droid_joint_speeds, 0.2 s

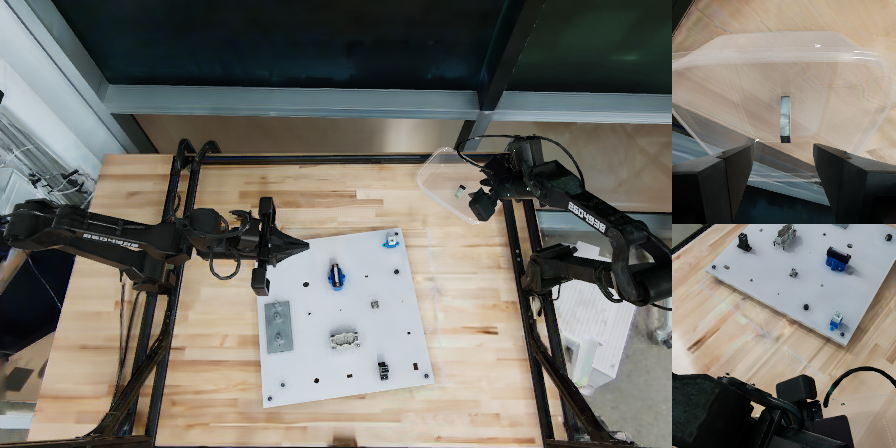R joints -72 61 29 -25 -16 -25, 126 -229 85, 42 -40 -81, 68 74 -1, 44. Camera 465 308 1047, 2 -41 -91, -100 -1 -2

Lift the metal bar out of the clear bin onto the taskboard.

[-0.05, 0.03, -0.03, 0.05, -0.02, -0.02, 0.46]
